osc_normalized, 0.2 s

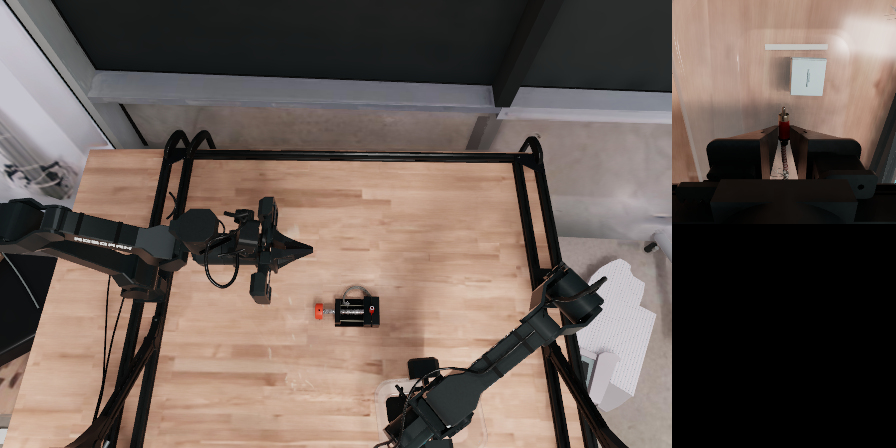R 306 255 25, 0 1 -100, -11 99 1, 10. Camera 484 321 1057, 1 -43 -90, -100 -2 0

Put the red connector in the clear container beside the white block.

[-0.001, -0.005, -0.026, 0.000, 0.000, 0.000, 1.00]
